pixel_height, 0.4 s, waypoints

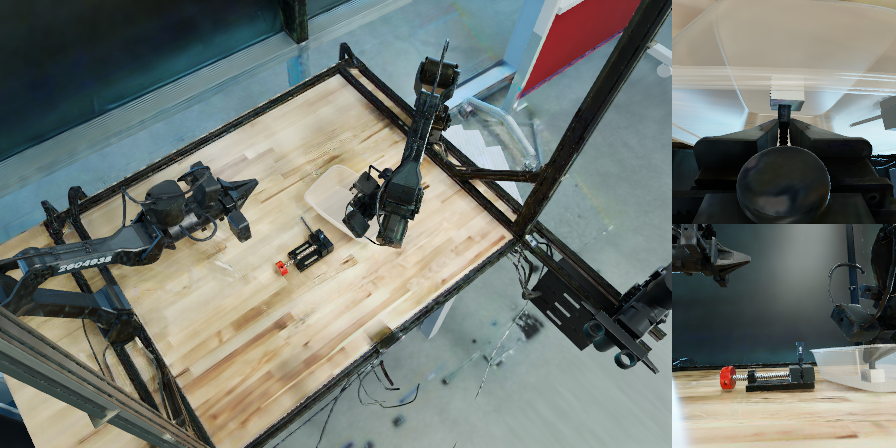R 53 1082 699, -57 71 41, -57 2 -82, 10. Camera 1125, 0 86 51, 100 0 0

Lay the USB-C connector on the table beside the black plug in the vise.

R356200061500500500490
